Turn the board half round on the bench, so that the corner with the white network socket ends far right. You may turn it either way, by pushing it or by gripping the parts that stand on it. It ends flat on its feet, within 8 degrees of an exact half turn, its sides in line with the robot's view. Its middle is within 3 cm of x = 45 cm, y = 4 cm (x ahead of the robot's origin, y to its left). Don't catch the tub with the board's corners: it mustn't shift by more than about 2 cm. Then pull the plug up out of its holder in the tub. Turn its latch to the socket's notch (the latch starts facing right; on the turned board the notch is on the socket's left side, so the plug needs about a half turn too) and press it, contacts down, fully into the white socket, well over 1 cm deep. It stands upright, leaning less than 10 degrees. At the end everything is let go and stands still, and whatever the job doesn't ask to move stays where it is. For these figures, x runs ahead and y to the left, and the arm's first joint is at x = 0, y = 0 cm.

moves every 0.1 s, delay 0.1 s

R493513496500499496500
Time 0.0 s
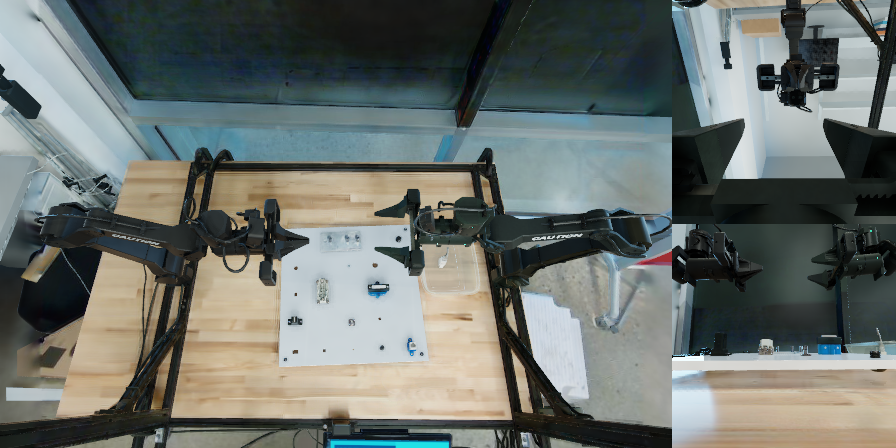C566 R520683327400507504495496400080

R486525491500499491500
R484529490501499490500
R484530490501499490500
R483532490500499489500
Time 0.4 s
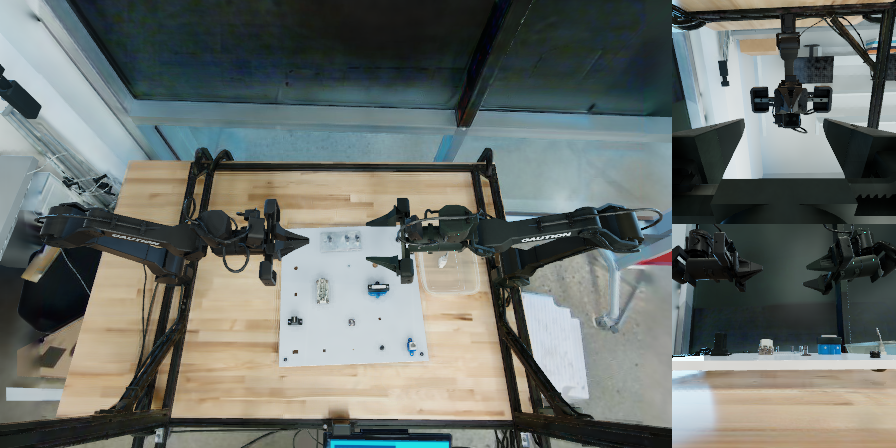C566 R515692324402518502497496400080

R484529490500498490500
R484529490501499490500
R483530490501499490500
R485529489501498490500
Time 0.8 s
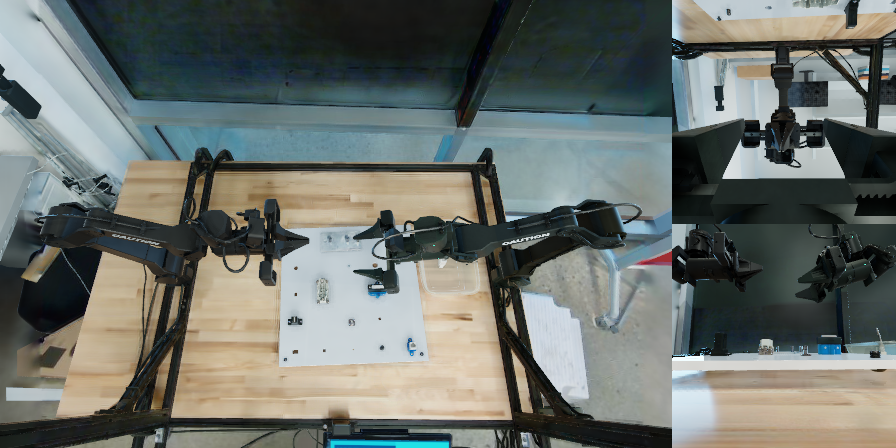C566 R508704319405531500499498400080

R485529491500499490500
R484531490500499490500
R485529490501499490500
R485529490501498490500
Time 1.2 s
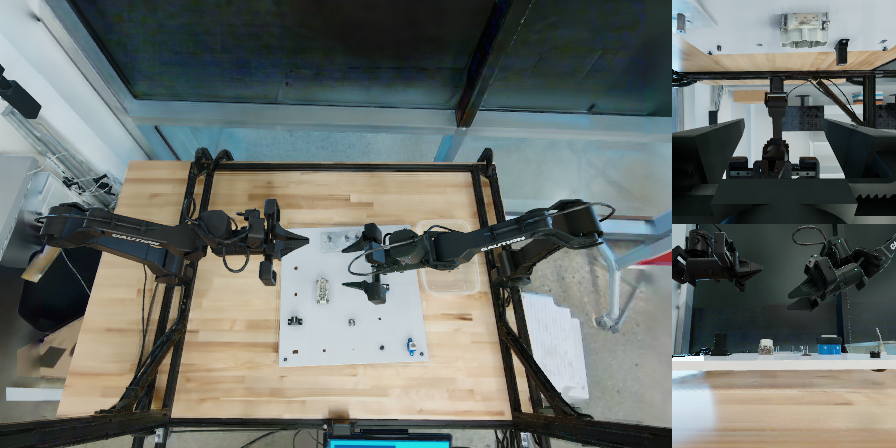C566 R502716315410544499501498400080

R484529490500498490500
R485528490500499491500
R491517494500499494500
R493513496500500495500
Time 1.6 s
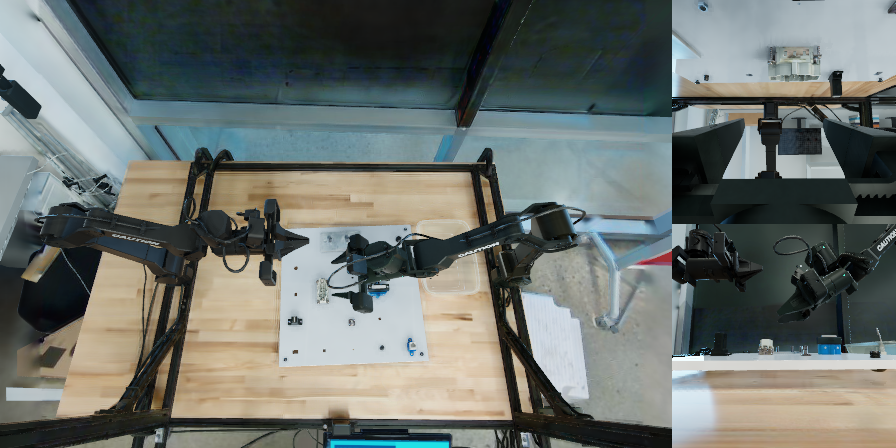C566 R496726312417555497502499400080

R494515496501500495500
R494515495501499495500
R495513496500499496500
R495509497500500497500
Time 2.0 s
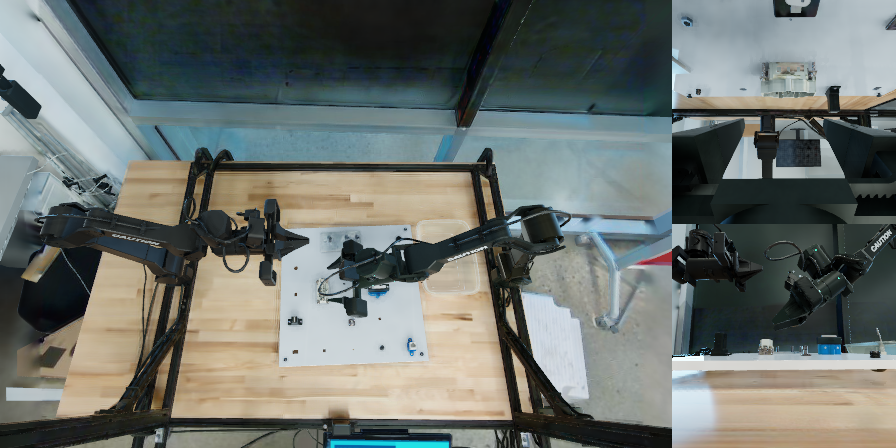C566 R493732310420560497503499400080

R496508498500500497500
R497506498
R498507498500500498500
R498506498500500498500
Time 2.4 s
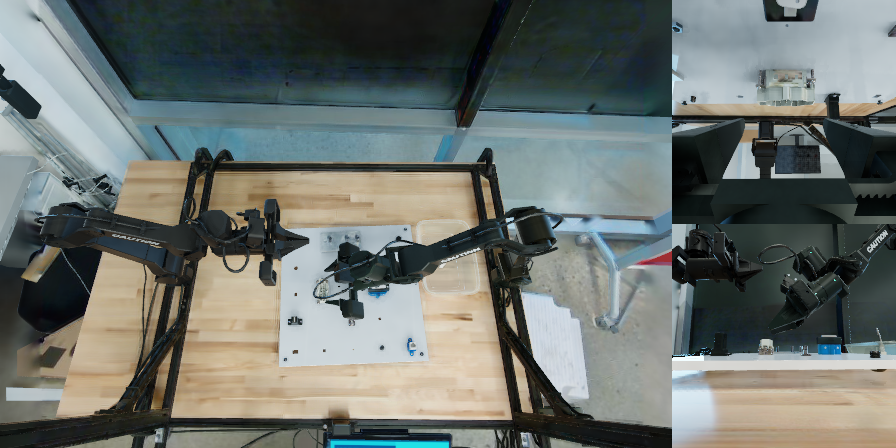C566 R492734309422563497503499400080

R498506498500500498500
R498505499
R499504500
hold
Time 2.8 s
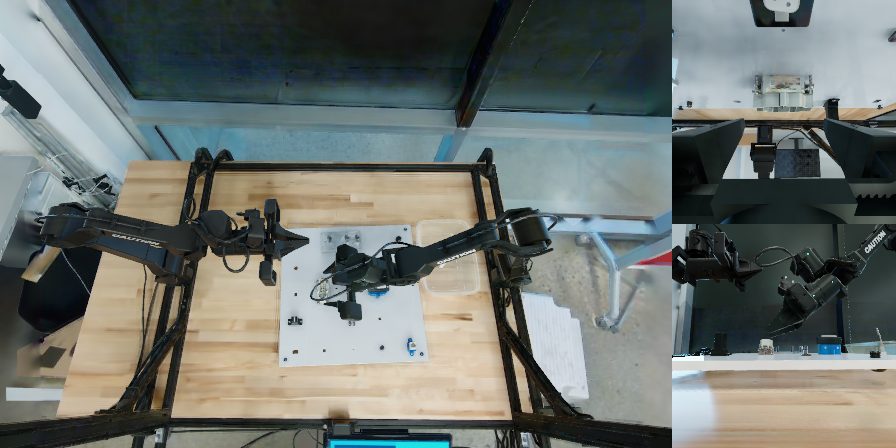C566 R491736308423564497504499400080

hold
hold
R497511498500499499500
R493521498
R491525497
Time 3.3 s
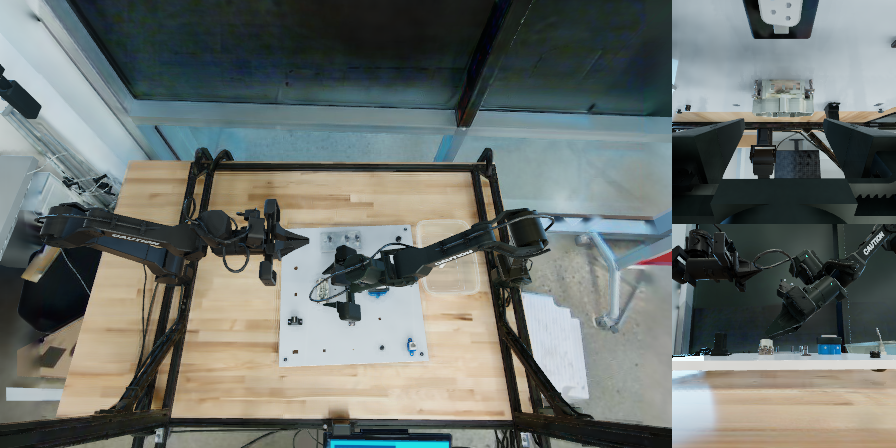C566 R490739308424565497504499400080

R491525498500499499500
R494515498
R498506499
hold
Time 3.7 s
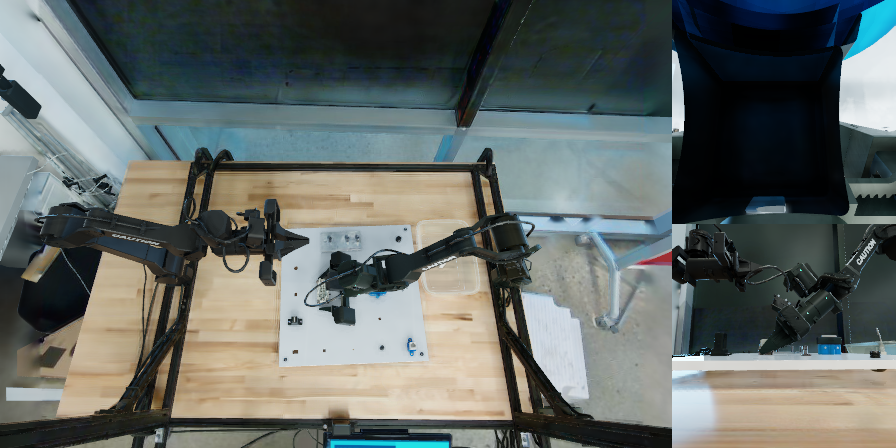C566 R488747308425566496505499400080

hold
R500500501500500500460
R500500501500500500460
R500500500500500500460
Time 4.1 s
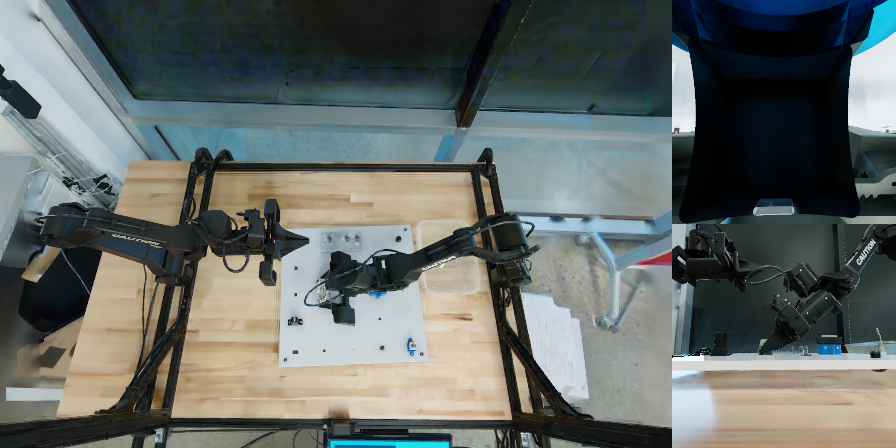C566 R487747308424565496504499400065

R500500499500500500460
R500500499500500500460
R500500499500500500460
R489495506500492500490
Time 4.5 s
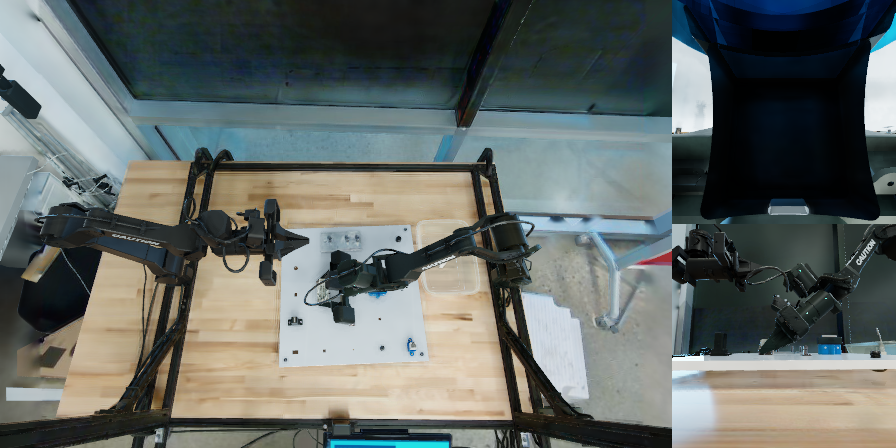C566 R487747308424565496504499400063

R478490514500485500490
R482492512500488501490
R481494514501489501490
R475493516501486501490
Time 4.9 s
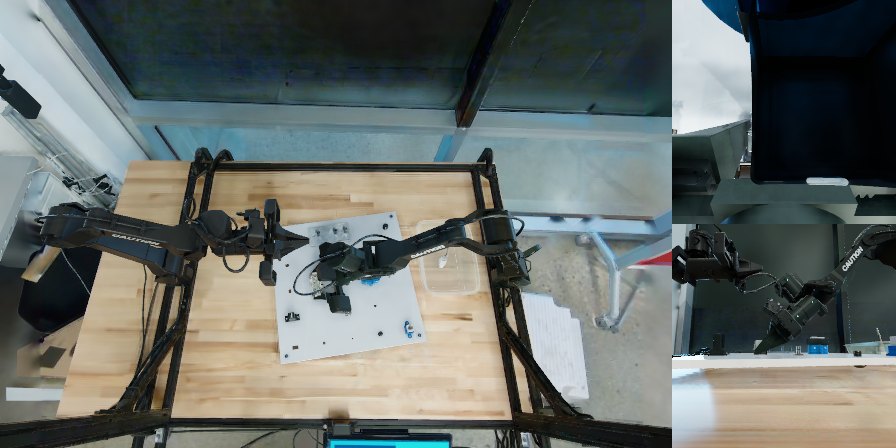C566 R482747312427567485518498402063

R479493515500489502490
R485493515500487502490
R485493514500483502490
R488492507500479502490
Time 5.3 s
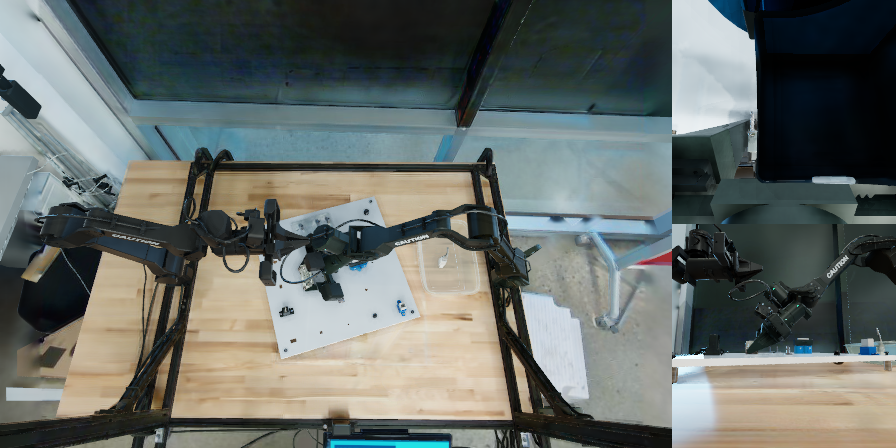C566 R476747318431567472535497406063

R493492496500479502490
R497492488501479502490
R501492485500479502490
R505491487500479502490
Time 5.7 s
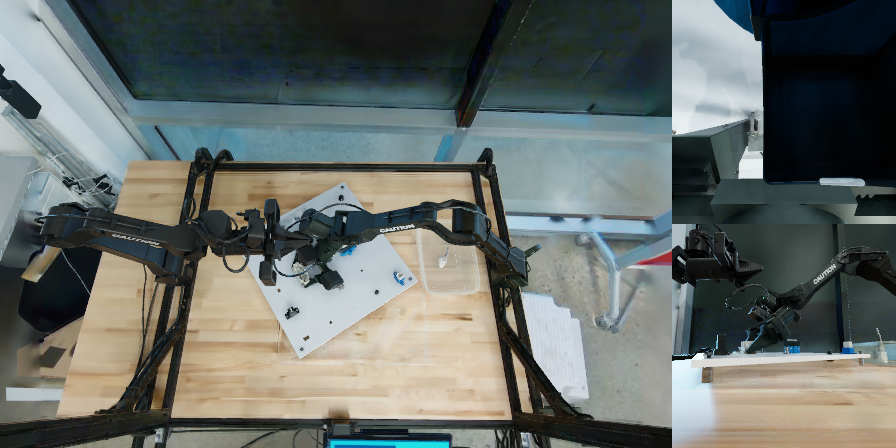C566 R474747318442567454560497420063

R508492488500479502490
R511492489500479502490
R513492489499479502490
R516492491499479502490
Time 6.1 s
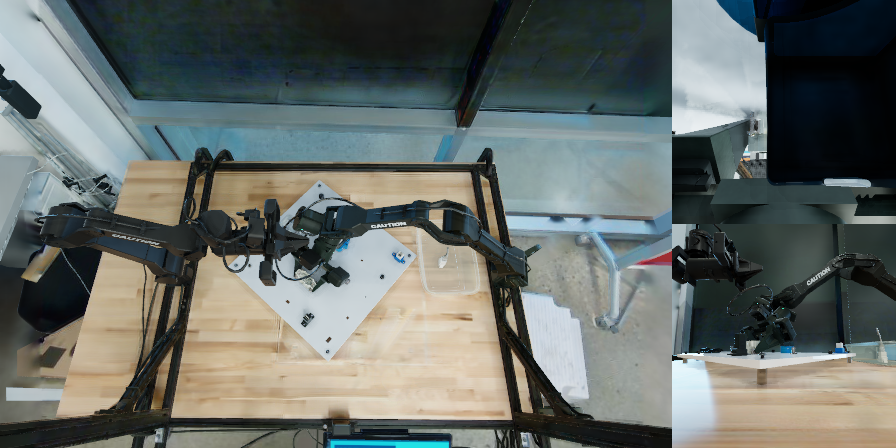C566 R478747314455567441577497437064

R519491492500479502490
R523490492500479502490
R526491491499479502490
R529491491499480502490
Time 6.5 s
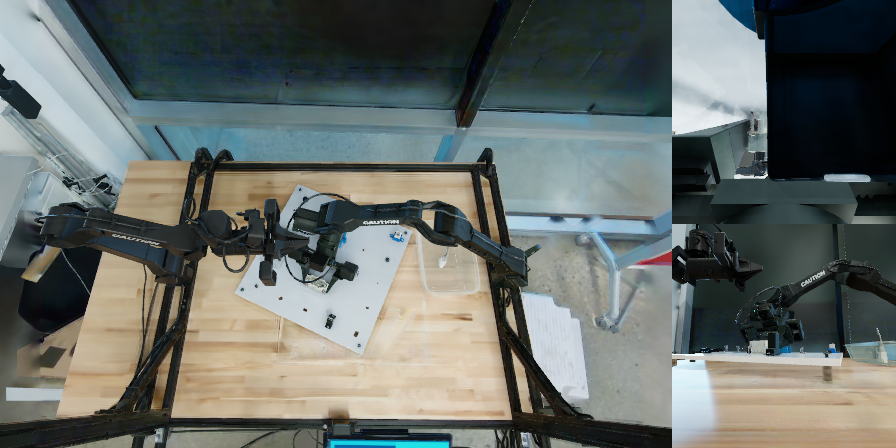C566 R487747312474567431592496462064

R531492491499480502490
R526495491499480502490
R521497492499480502490
R510498495499488502490
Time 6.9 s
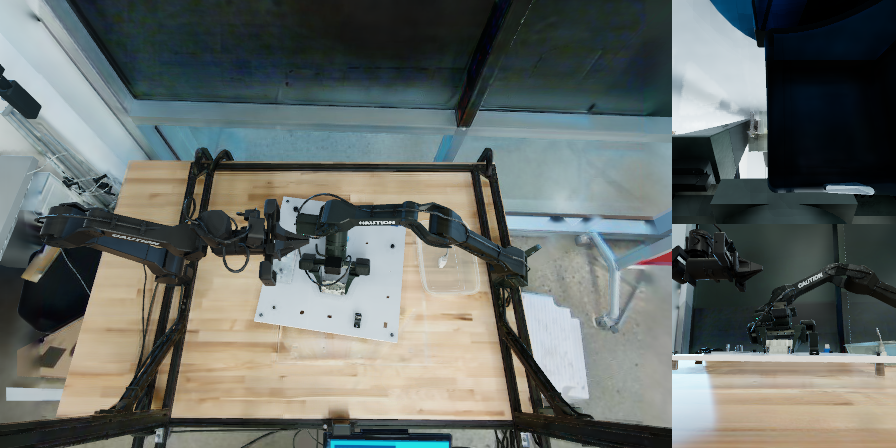C566 R500747308497566425600496493064

R502498497499496502490
R497498499499500502517
R497496499499500502517
R498496499499500502515
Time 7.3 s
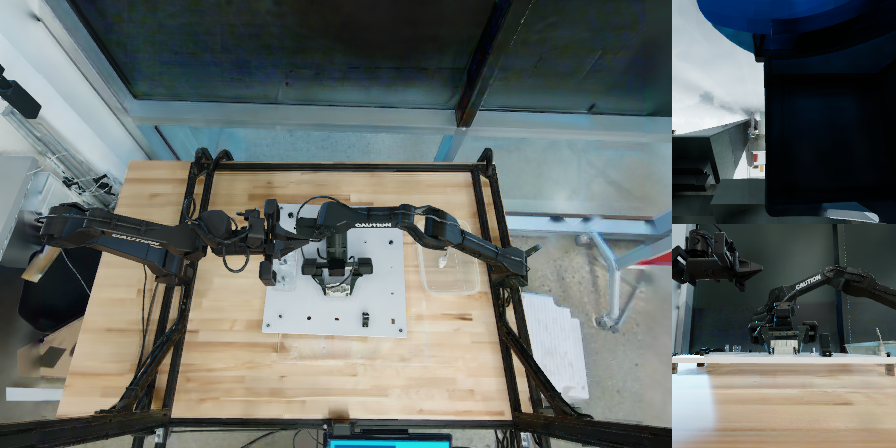C566 R502746307502565424600497500071

hold
hold
hold
hold
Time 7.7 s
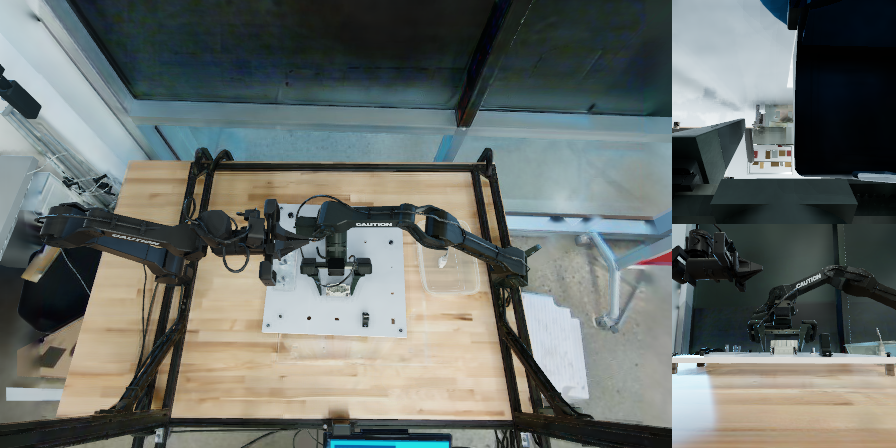C566 R502745307500564423600499500079

R501487503500508500500
R503476507500516499500
R503478507501521499500
R503484504501521499500
R502491501500521499500
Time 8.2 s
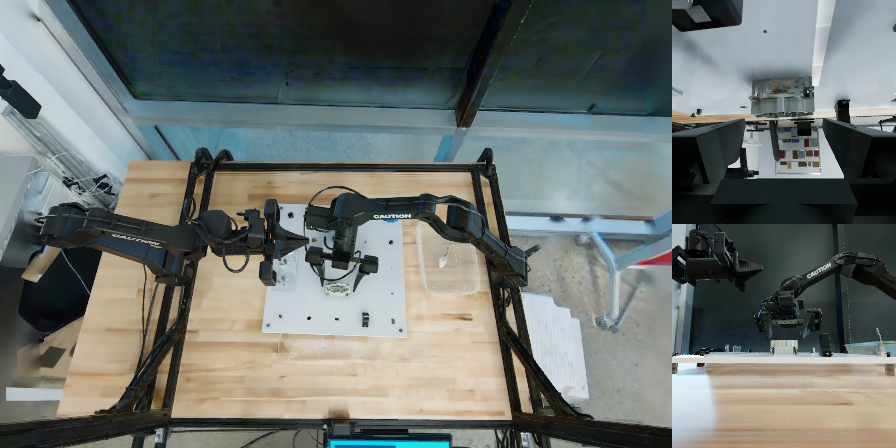C566 R503738309485565426598498479079

R500494501500521500500
R500497500500520500496
R499500500500520499500
R499501500500521499494
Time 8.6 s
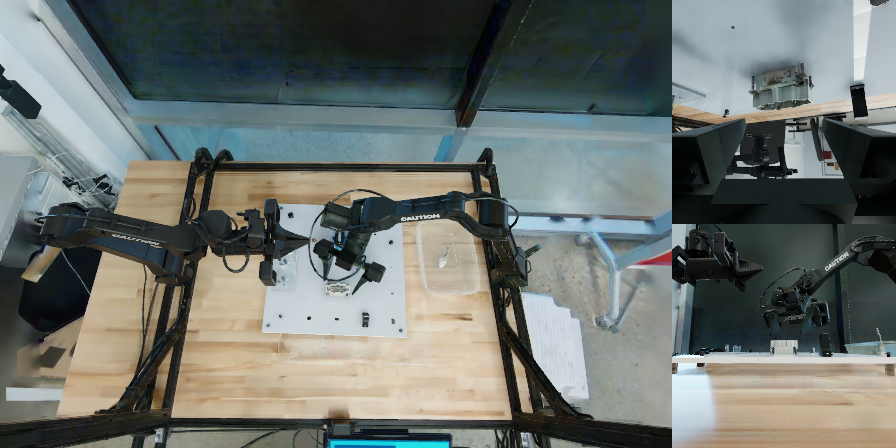C566 R502735309465565433588498452077

R499500500501521499500
R499501500500521499494
R499501500500521499500
R499500500500521500495
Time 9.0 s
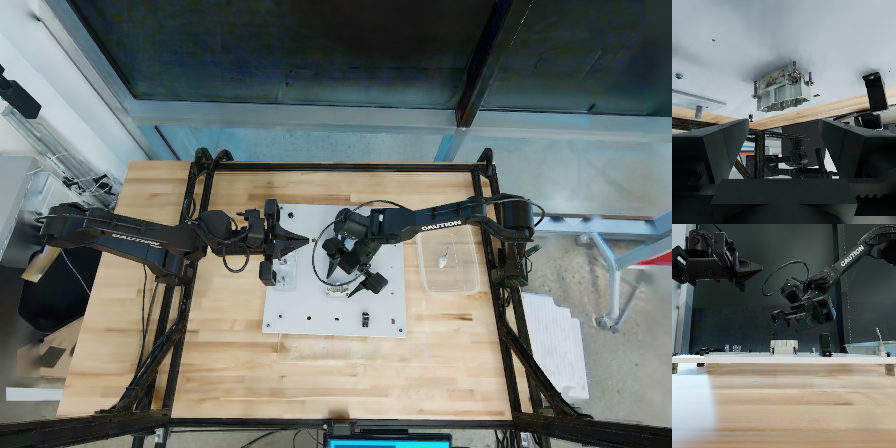C566 R502736309450567445573498432071

R499500500500521500500
R499500500500521499494
R500500500500520499500
R500500500500520499494
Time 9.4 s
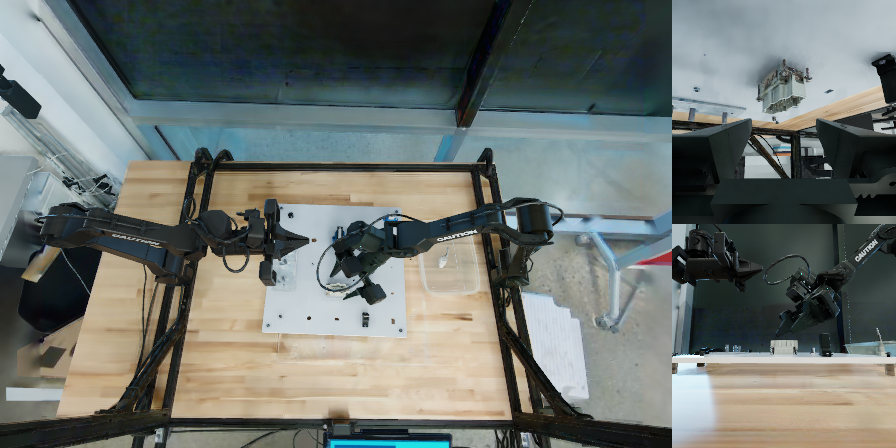C566 R501736308437567462550498414065

R500501501500521499500
R499500500501521500495
R500501500501521500500
R500501501500521499494
